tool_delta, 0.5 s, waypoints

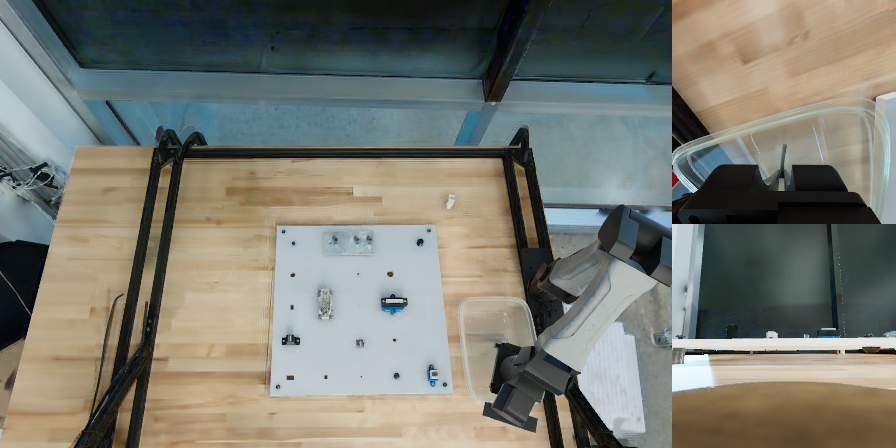R 372 1013 140, 3 100 7, -95 1 31, 6. Camera 1040, 1 92 40, 100 -1 0

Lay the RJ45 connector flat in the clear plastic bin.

R495503502497498499494
